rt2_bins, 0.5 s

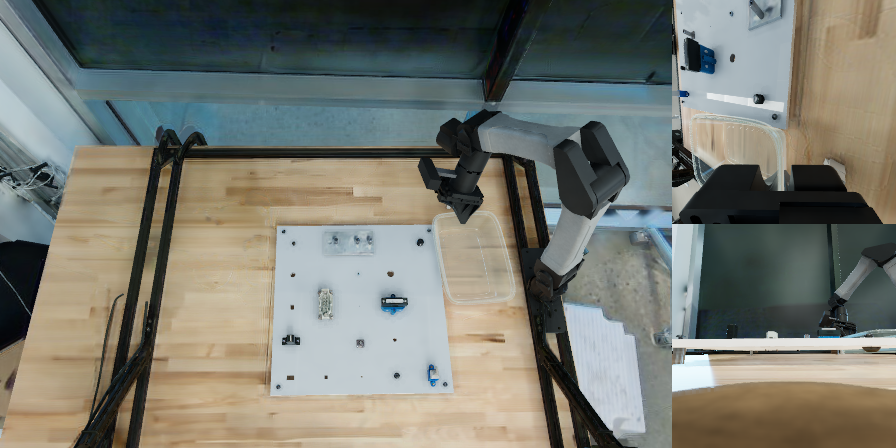R 170 -164 46, 21 46 -86, 8 -89 -46, 5. Camera 485 283 1040, -1 -40 -92, -100 0 1

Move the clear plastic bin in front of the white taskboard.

0 125 136 142 129 129 125 255
